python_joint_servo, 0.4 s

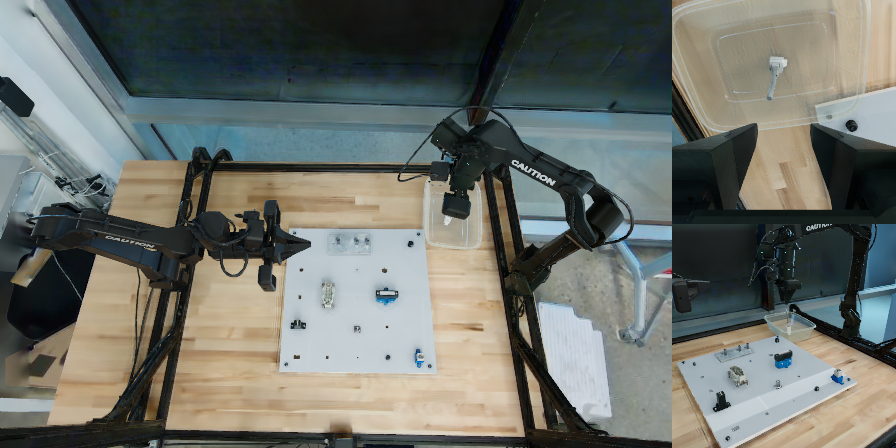R joints -47 87 74 -75 -2 -32, 187 -192 155, 4 -1 -100, 25 97 0, 43. Camera 467 306 1038, 2 -43 -90, -100 -2 -1
arm.servo_j([-0.814, 1.521, 1.296, -1.305, -0.029, -0.563])
arm.gripper.move(0.043)

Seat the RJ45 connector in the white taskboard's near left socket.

arm.servo_j([-0.845, 1.531, 1.263, -1.294, -0.013, -0.594])
arm.gripper.move(0.042)
